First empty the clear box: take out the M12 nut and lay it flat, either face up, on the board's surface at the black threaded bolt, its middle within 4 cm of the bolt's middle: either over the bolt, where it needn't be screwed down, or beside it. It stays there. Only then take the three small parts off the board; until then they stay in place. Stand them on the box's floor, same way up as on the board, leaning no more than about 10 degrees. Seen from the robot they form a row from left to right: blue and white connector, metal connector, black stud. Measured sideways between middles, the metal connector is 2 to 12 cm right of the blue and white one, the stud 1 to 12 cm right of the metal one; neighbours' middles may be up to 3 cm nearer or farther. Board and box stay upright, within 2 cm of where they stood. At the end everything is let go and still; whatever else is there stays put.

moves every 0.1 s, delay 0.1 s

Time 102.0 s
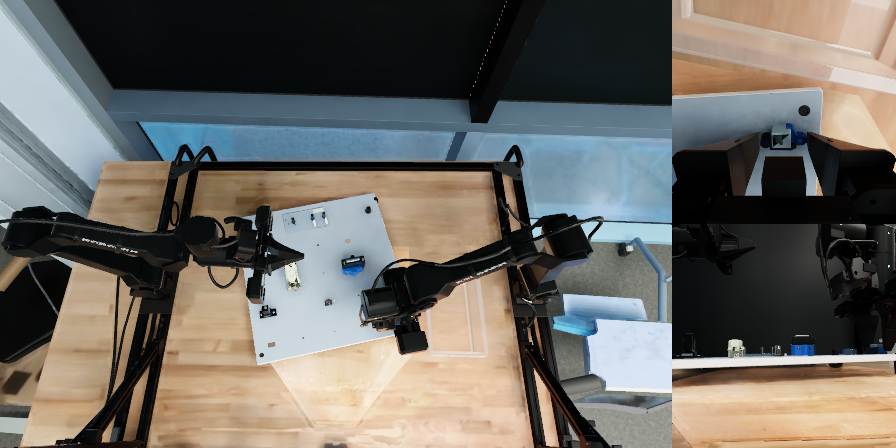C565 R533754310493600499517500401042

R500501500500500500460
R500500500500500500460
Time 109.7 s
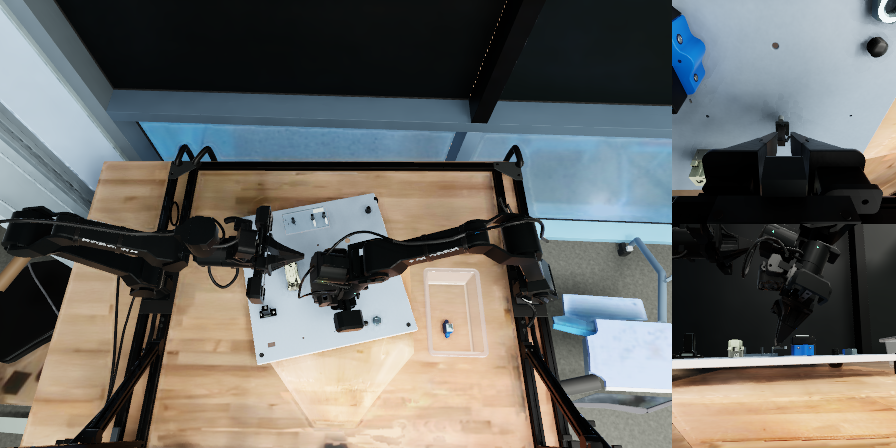C565 R493749320460591492519500402011

R511486501
R504495500
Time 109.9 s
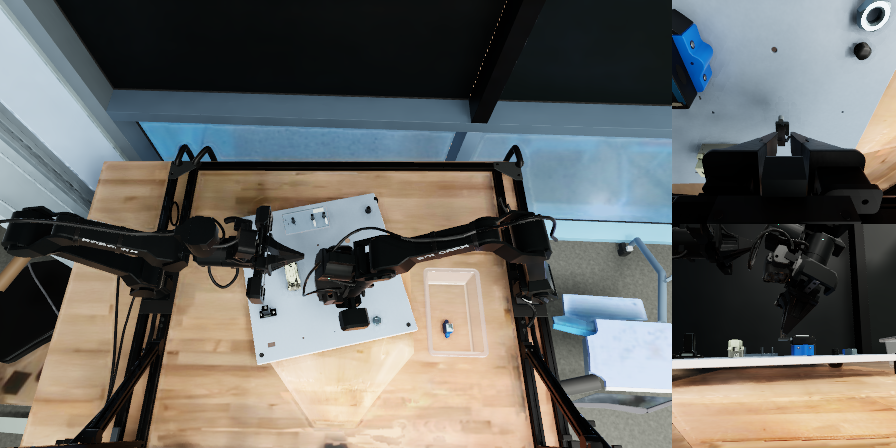C565 R496745319460591492519500402011

hold
hold
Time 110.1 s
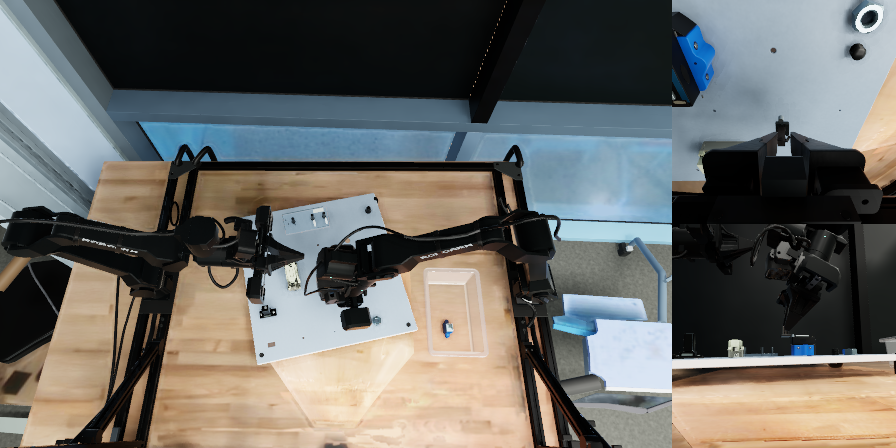C565 R496744319460591492519500402011

R509500500500501500490
R517500501500502500490
R535498500500504499490
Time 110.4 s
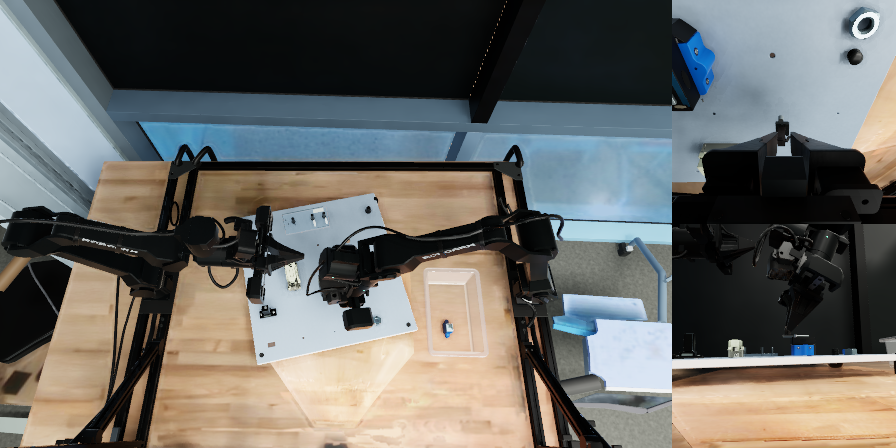C565 R498744319460591492519500402011

R549497500500505499490
R560497499500506499490
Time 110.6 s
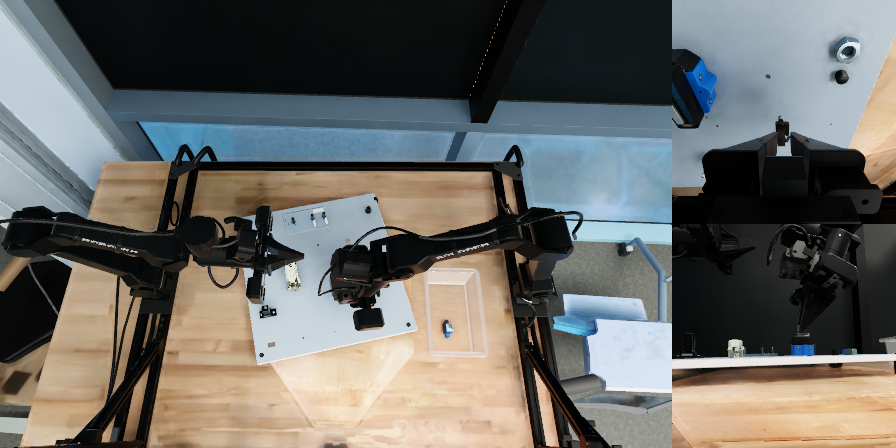C565 R506743319460592493516500401011

R564497499500506499490
R566497500500506499490
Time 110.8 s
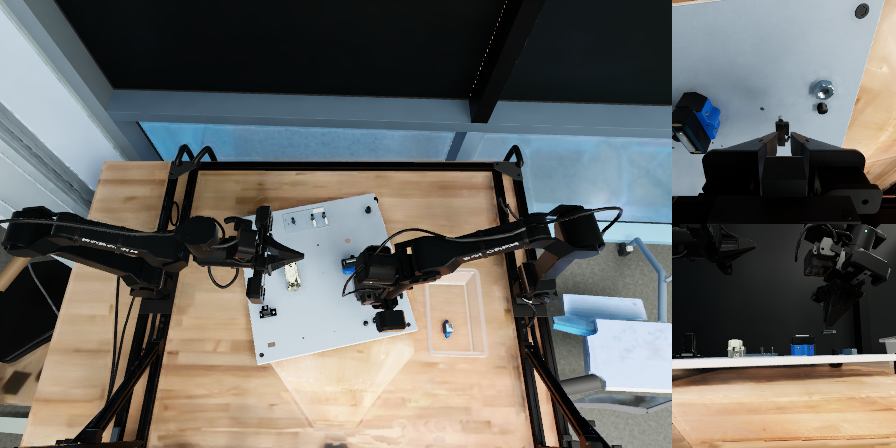C565 R518742318460592495512500401011

R567497500499506499490
R566497499499507498490
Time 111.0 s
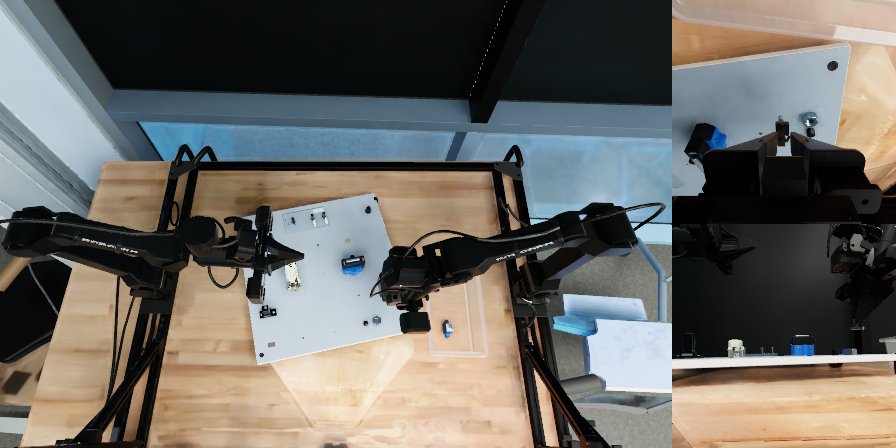C565 R528741318461592496509500400011

R566497499500507498490
R557505499500506499490
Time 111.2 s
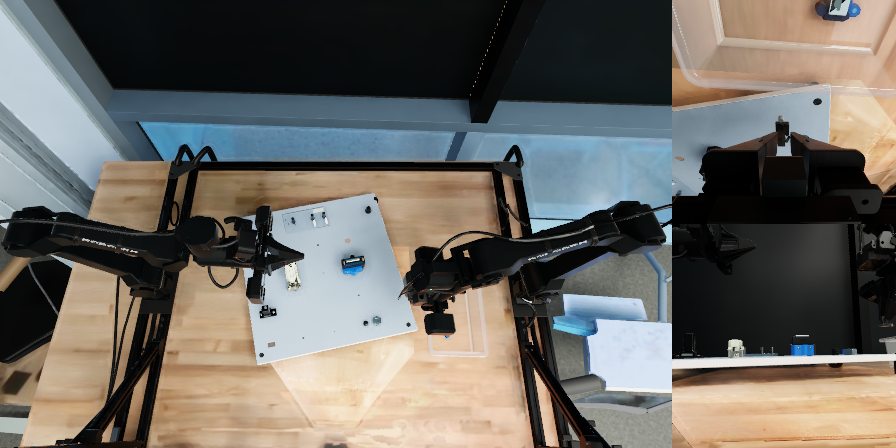C565 R545740317462592498504499400011

R549514499499504499490
R531529500
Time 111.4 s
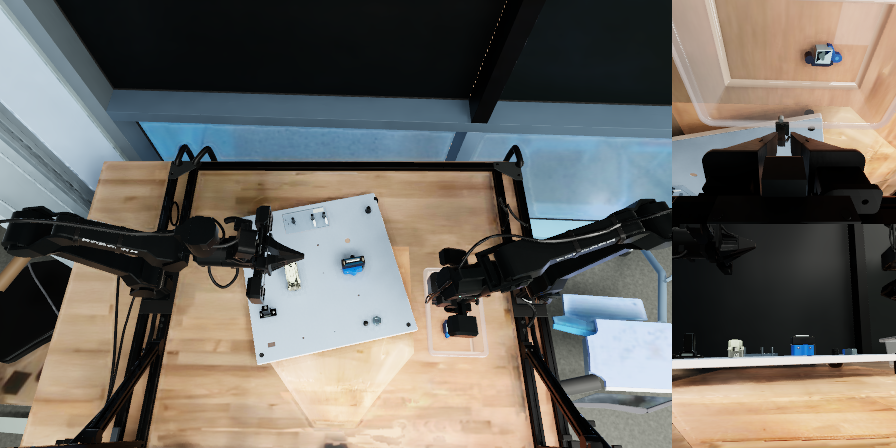C565 R556741316462593500500500400011

R518539500
R507537500500501500490
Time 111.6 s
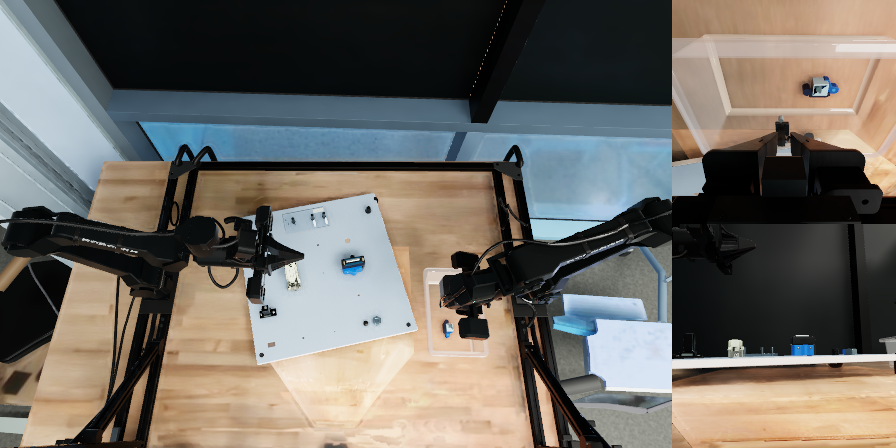C565 R562747316463593500498499400011

R502529500
R499519500
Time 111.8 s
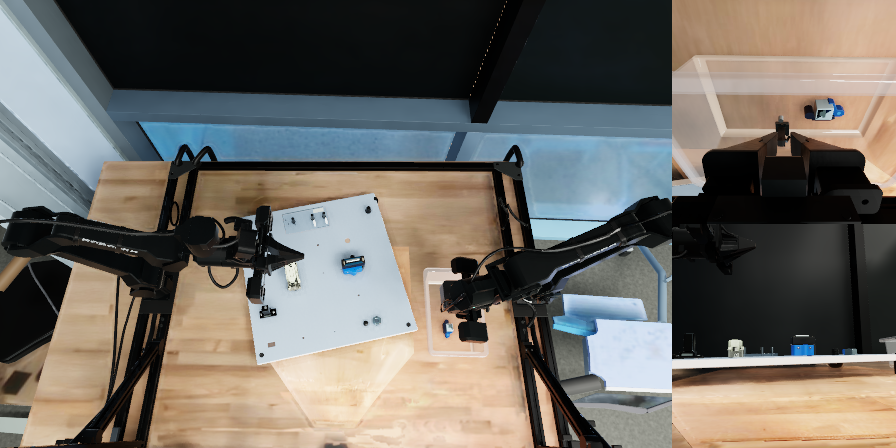C565 R563754316463593500498499400011

R499513500
R500509500
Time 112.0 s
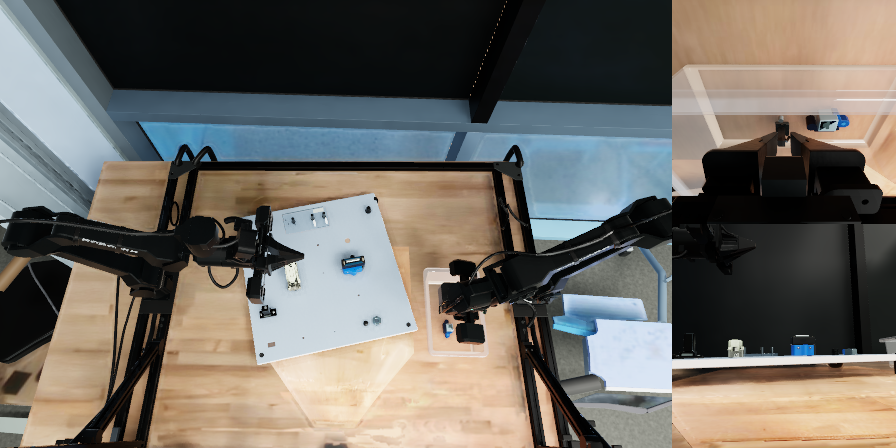C565 R563758316463593500498499400011

R500507500
R500503500500501500514
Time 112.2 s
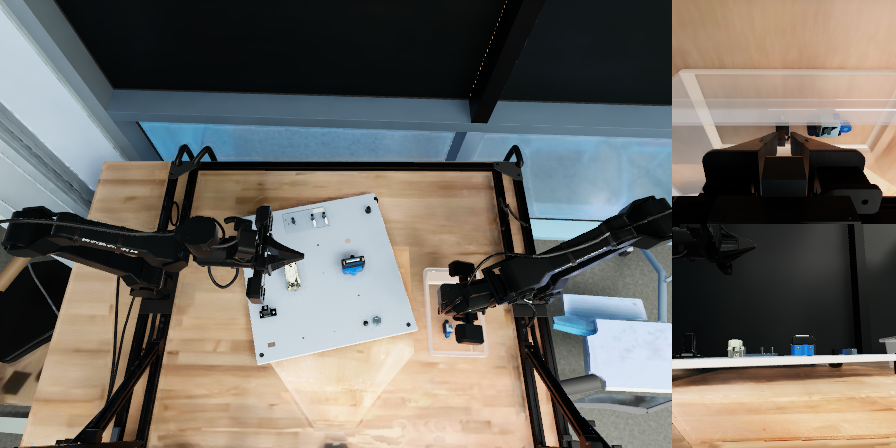C565 R563759316462593500498499400011

R499500500500501500510
R500500500500500500508
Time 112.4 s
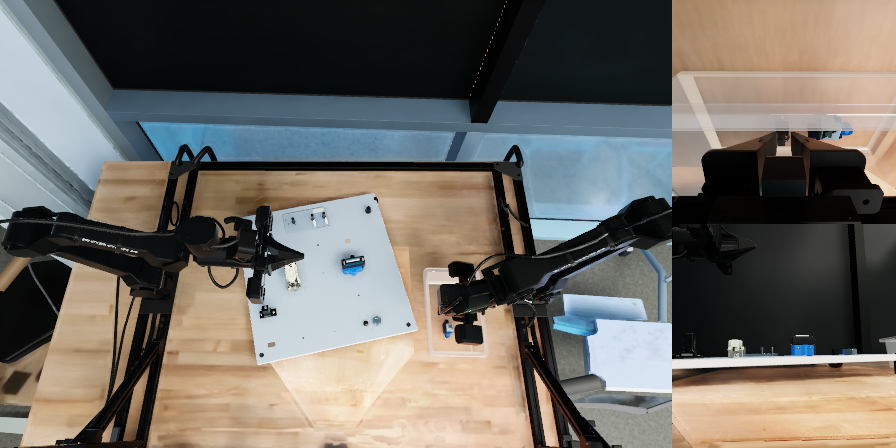C565 R563760316463593500498499400016

hold
hold
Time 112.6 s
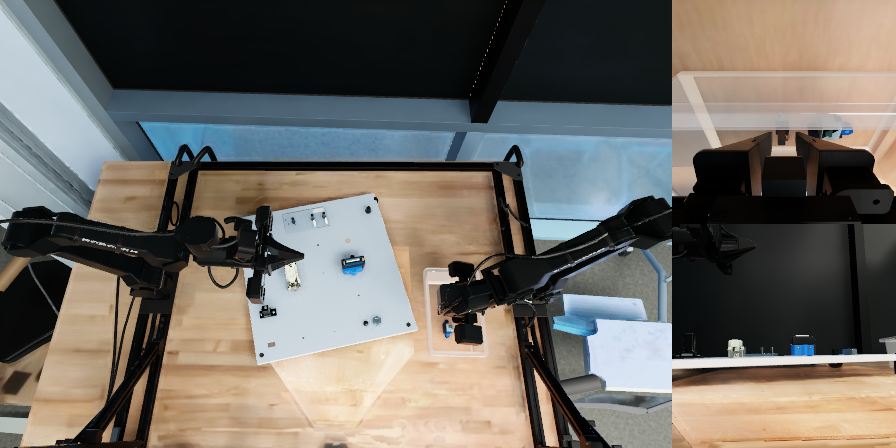C565 R563760316463593500497499400021

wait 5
R500491500
R500482500
R498465503
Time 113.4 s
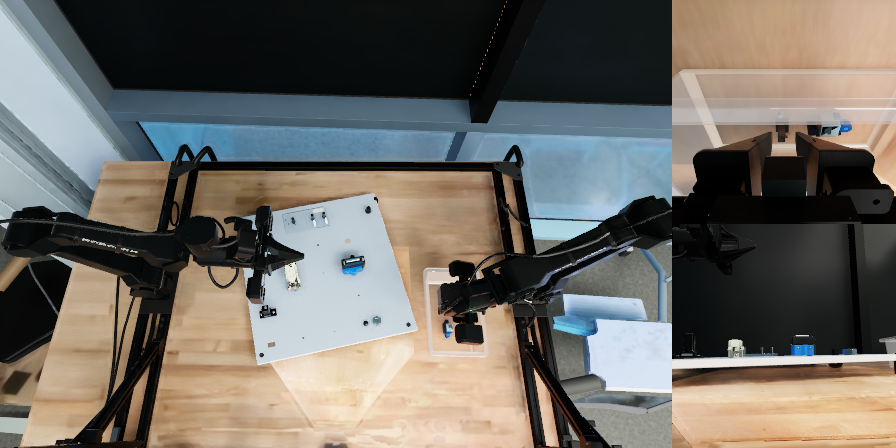C565 R563758316463593500497499400021

R497454506
R488459519501500500508
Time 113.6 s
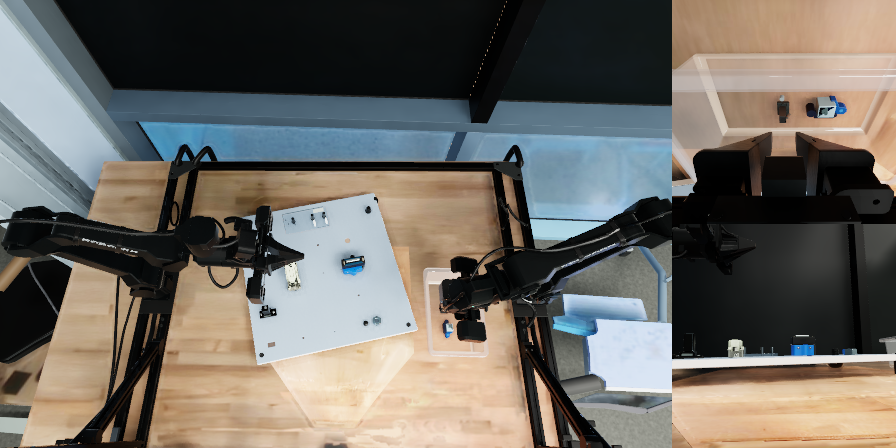C565 R562750317463593500497499400021

R482472530501500498508
R470489544501500498509
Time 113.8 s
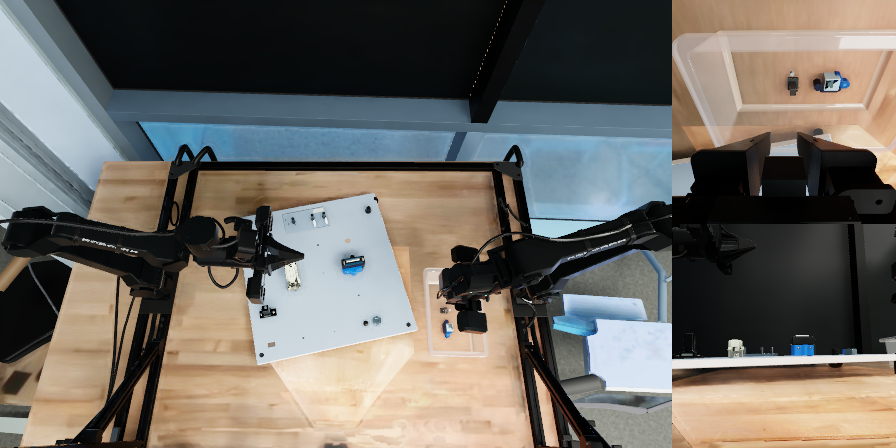C565 R561744319463593501496500400023

R464500552501499498505
R461506557501500498507
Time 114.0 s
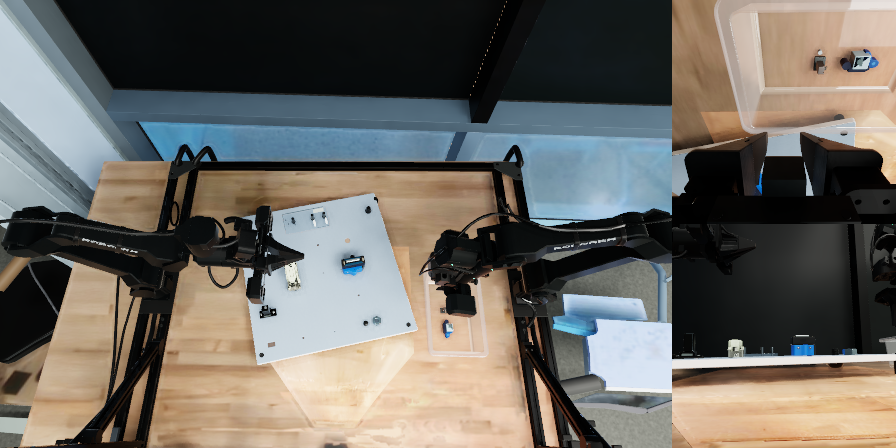C565 R554741330465594501497500400030

R461506557502500498505
R461505557501500497500
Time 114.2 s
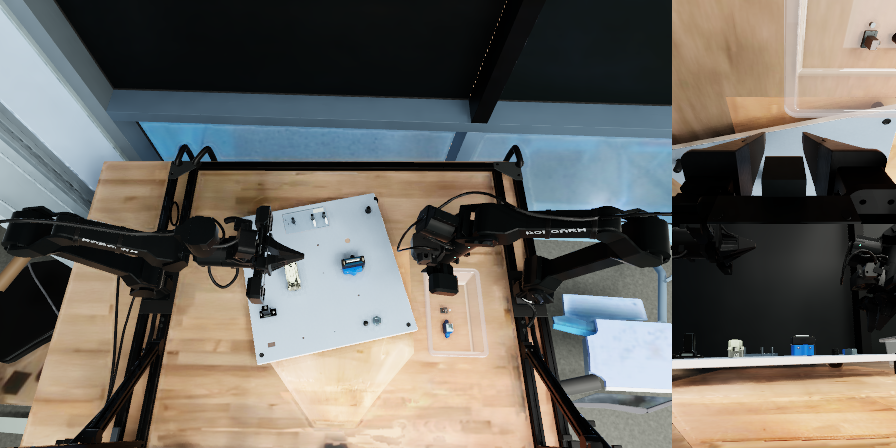C565 R547742342466594501497500400034

R461506557
R461505557501500498500
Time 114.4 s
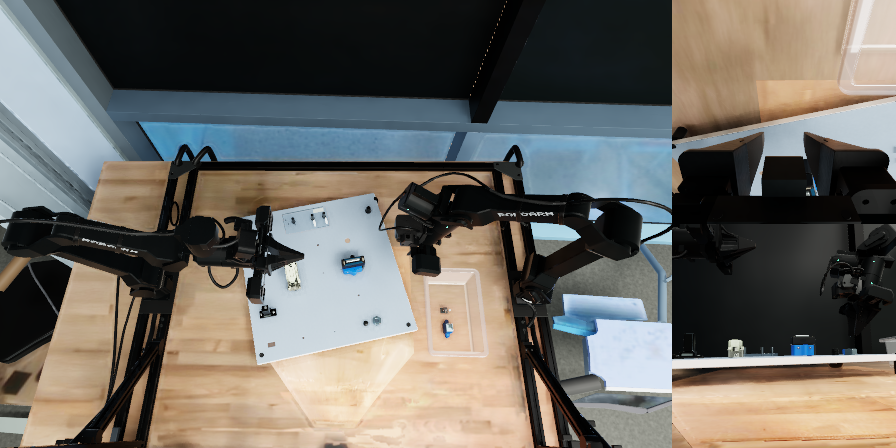C565 R541743350468595502497501400036

R462506556501500497500
R467504548
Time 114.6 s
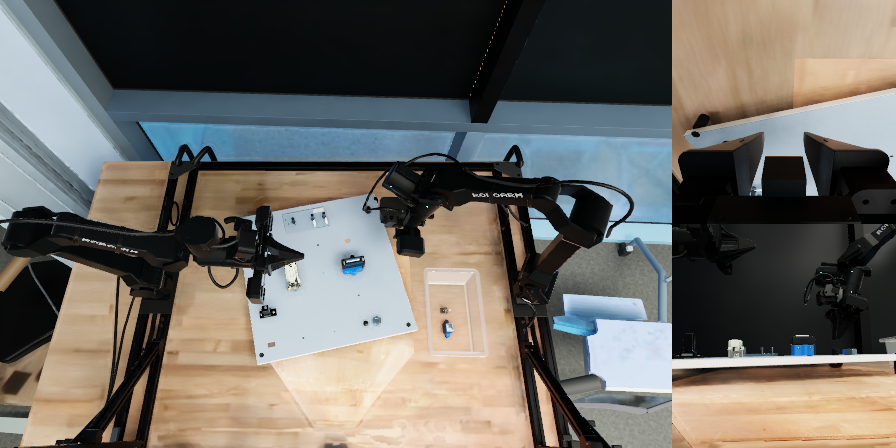C565 R532745365469595502497501400036

R473504539500500498500
R482502525
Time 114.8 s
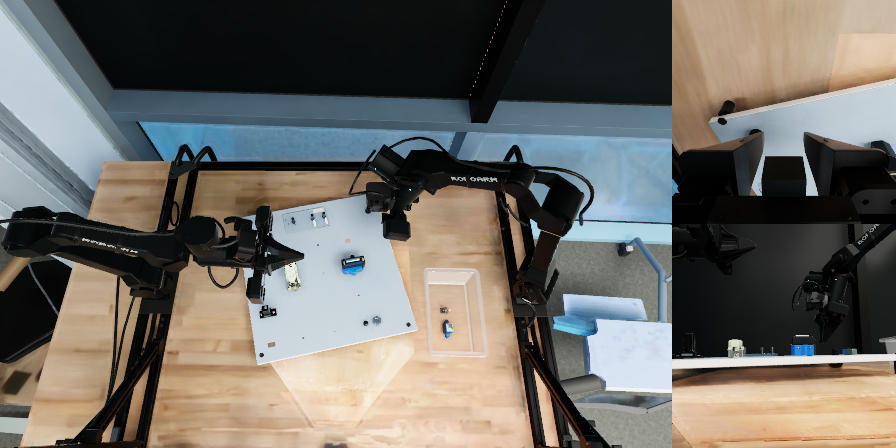C565 R527746373470596502497501400036

R489502516
R495502506
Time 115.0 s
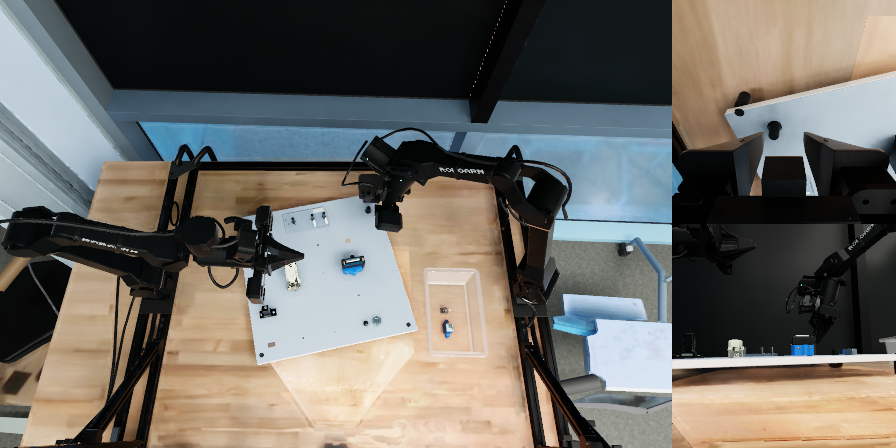C565 R523747379472596502497501400036

R498501502
hold
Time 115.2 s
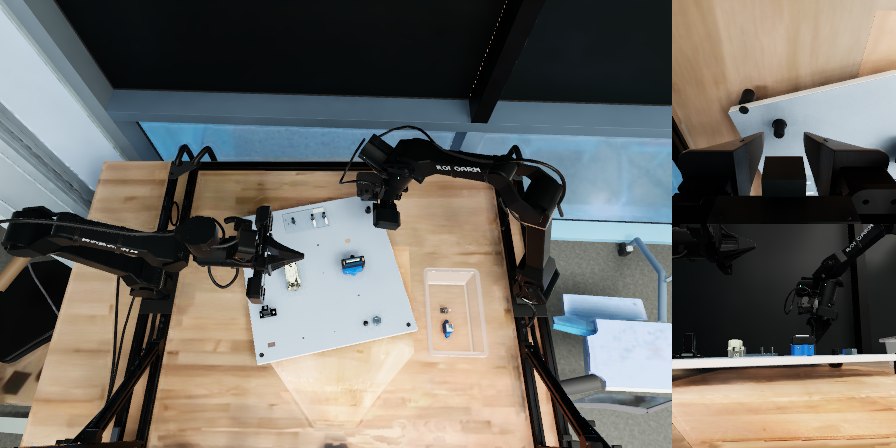C565 R522747380472596501497501400036

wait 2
R498502501500500495500
R496504502500500490500
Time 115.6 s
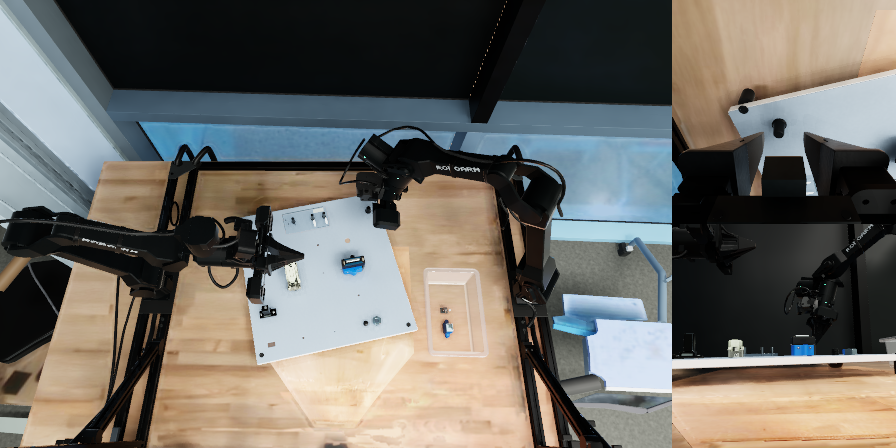C565 R522747380472596501497500400036

R494507503500500486500
R493510504500500484500
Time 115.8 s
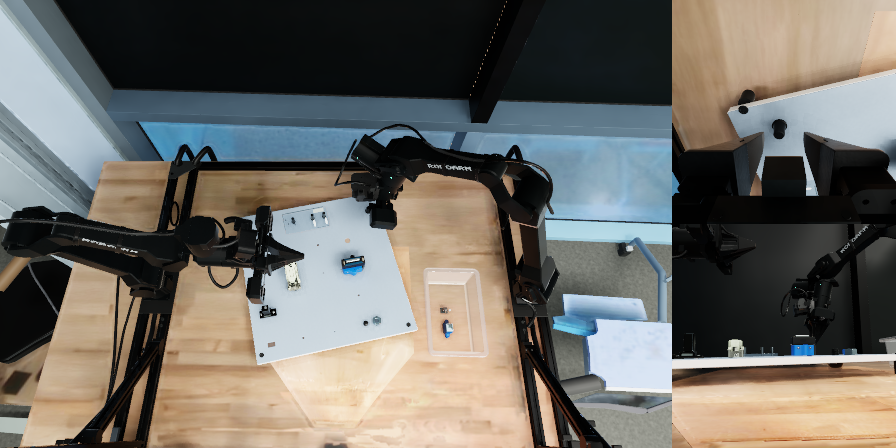C565 R521748381480598501498500400036

R494511502500500490500
R495512502500500496500
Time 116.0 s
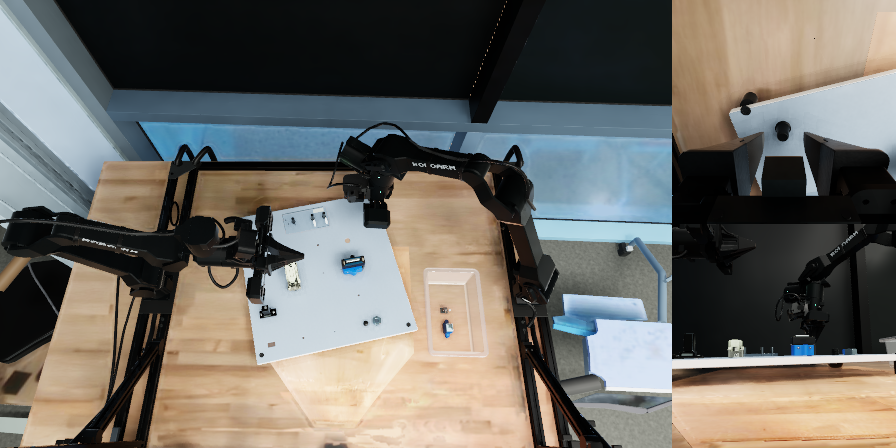C565 R520750381490600500498500400036

R497510501
R498506501
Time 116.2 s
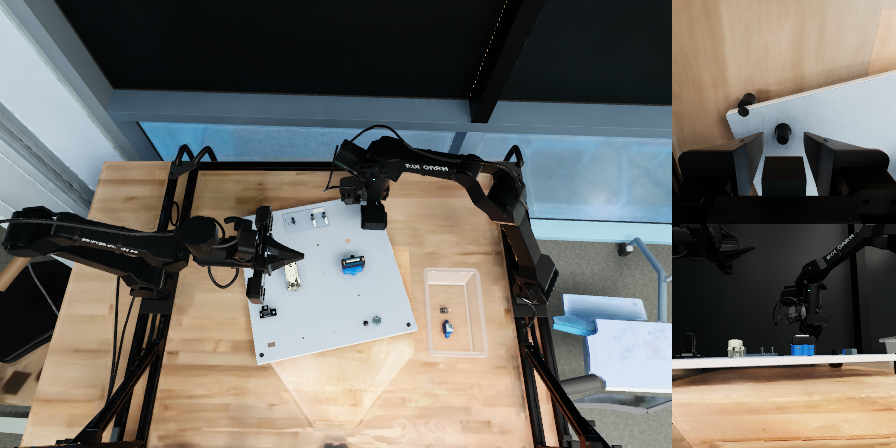C565 R519753382492600500498500400036

R499503500500500499465
R500502500500500500465
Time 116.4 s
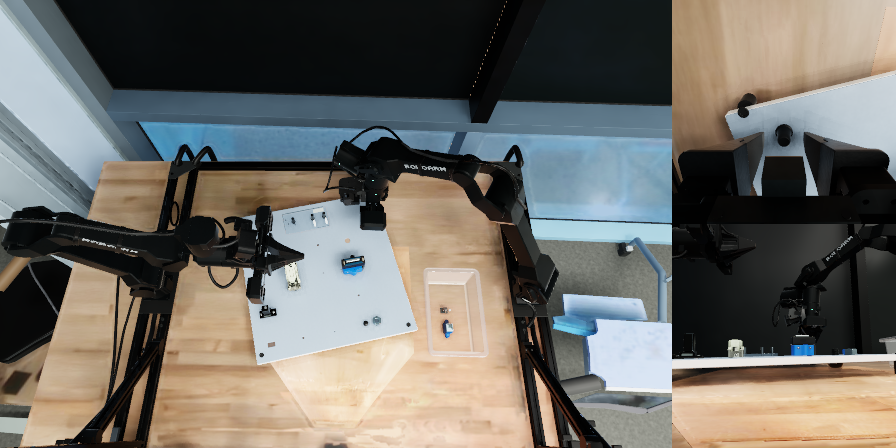C565 R518754382492600500498500400030

R500500500501500500477
R501500500501501500486
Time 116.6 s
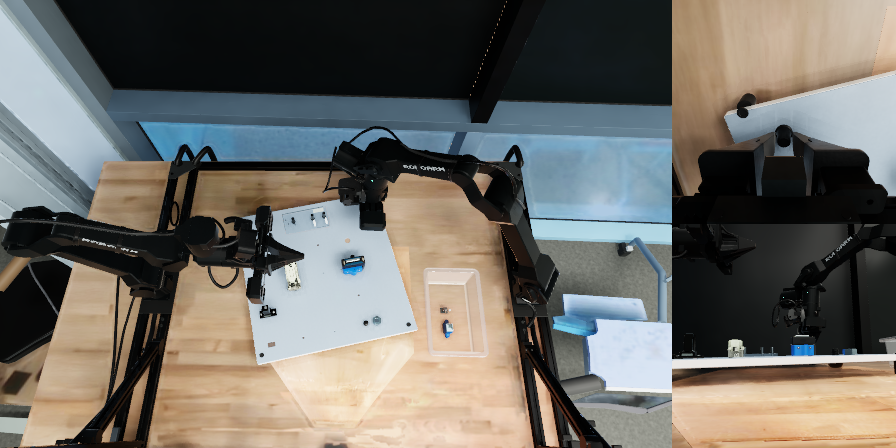C565 R518754382492600500498500400015

R500501500500501500486
R501501500500500499486
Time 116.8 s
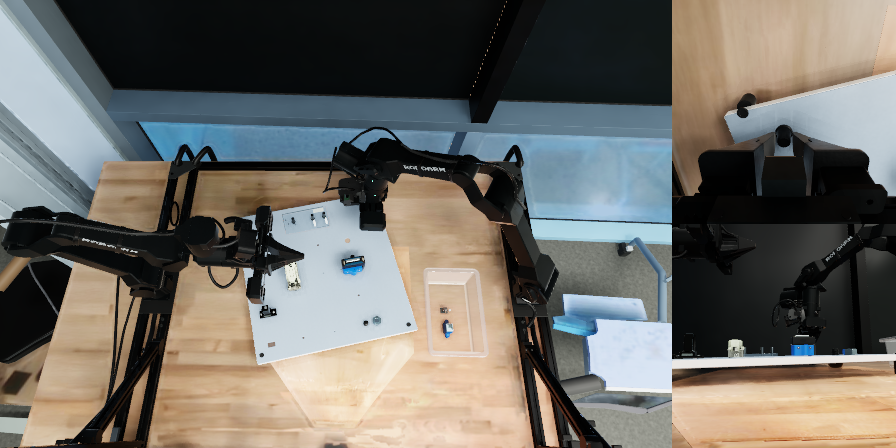C565 R518754382492600501498500400015

R500494500
R500489500
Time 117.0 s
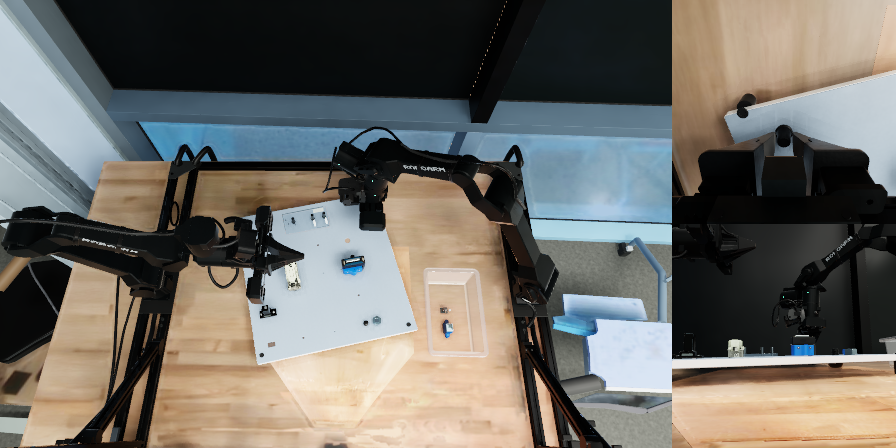C565 R518754382493600500498500400015

R500479500
R500472500
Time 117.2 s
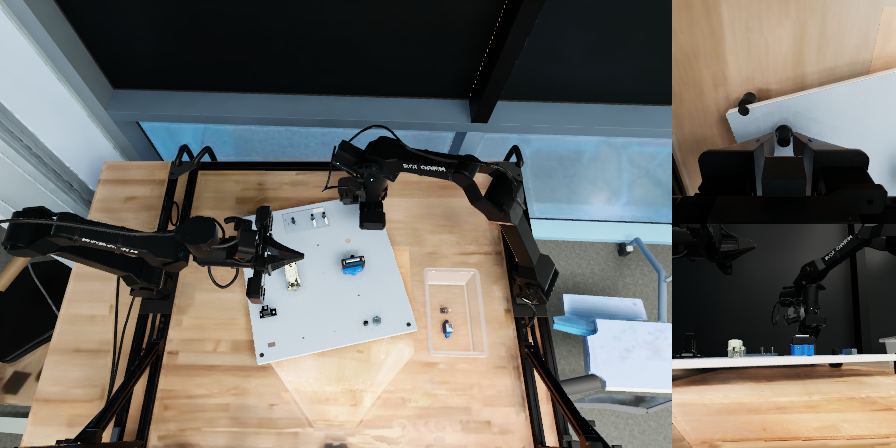C565 R518752382493600500498500400015

R500482500
R500494500
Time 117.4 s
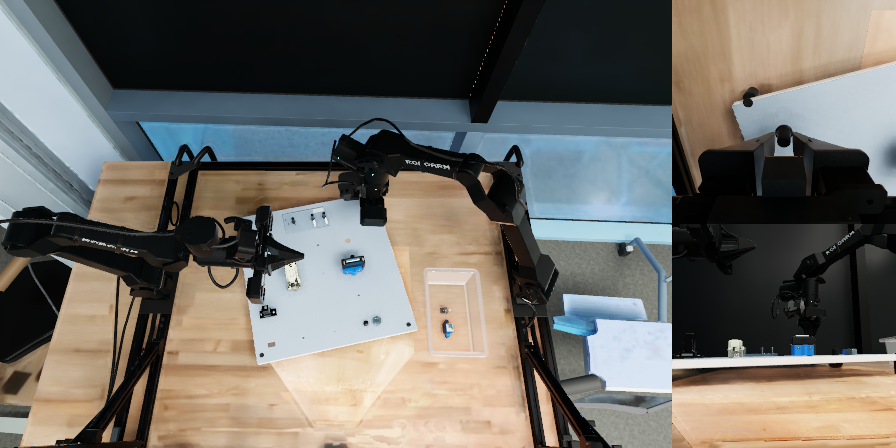C565 R519746382493600500498500400015

hold
hold
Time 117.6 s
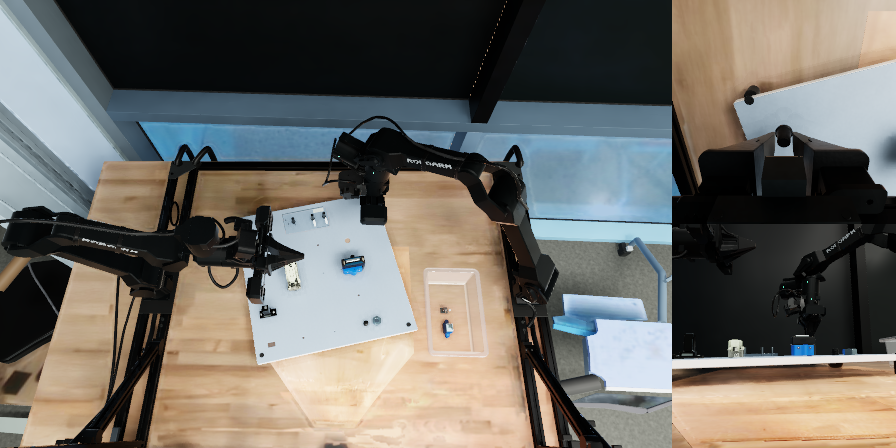C565 R519745382493600500498500400015

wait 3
R506499493
R512499486
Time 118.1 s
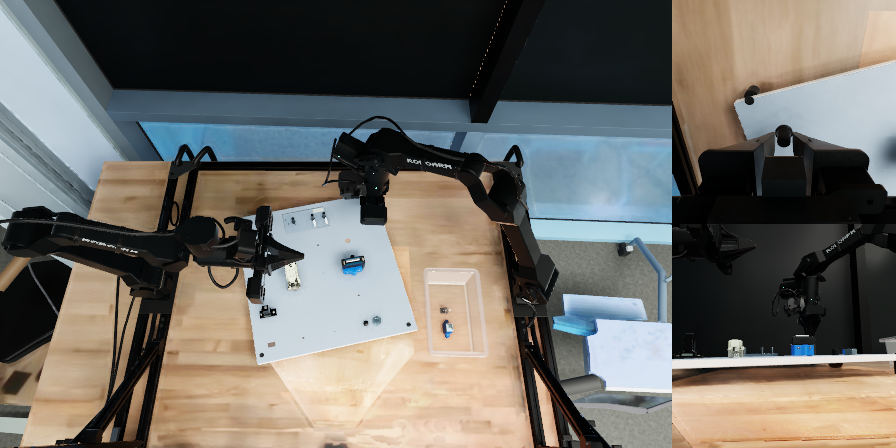C565 R519745381493600501498501400015

R525498471
R535497459
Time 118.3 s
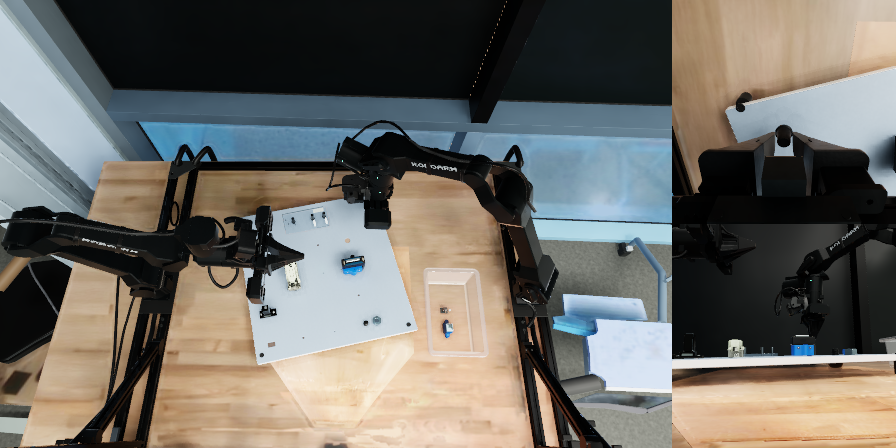C565 R522745377493600501498501400015

R542498450499500500490
R544497448
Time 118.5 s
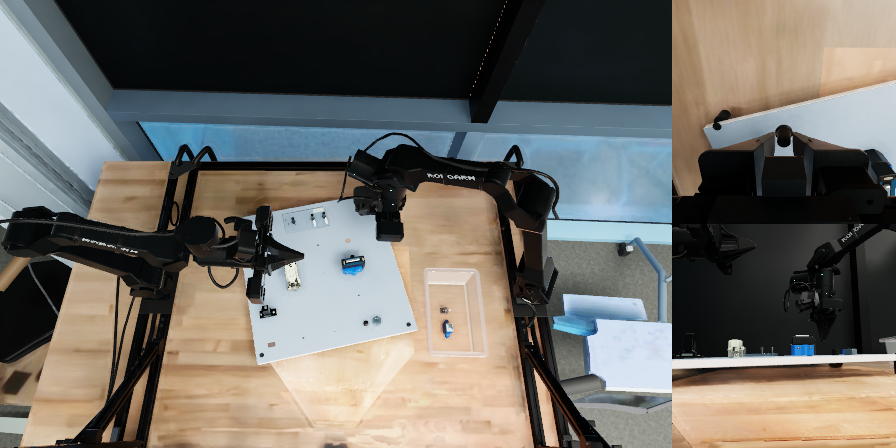C565 R529744368493600501498501400015

R546497447
R546496446499500501490
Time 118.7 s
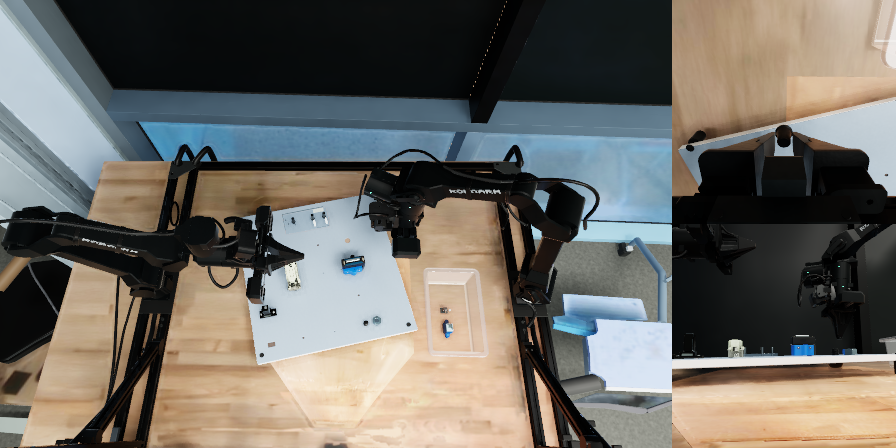C565 R538743357493600500498500400015

R545496447
R546496447499500500490
